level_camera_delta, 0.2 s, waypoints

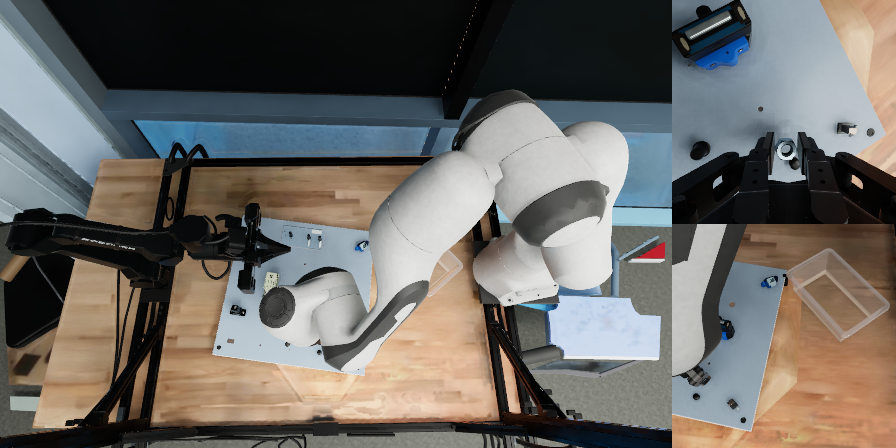R -24 996 126, 21 98 -2, 78 -18 -61, 21. Camera 1072, 1 92 39, 100 -1 0

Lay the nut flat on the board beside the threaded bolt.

R498508500500501500479
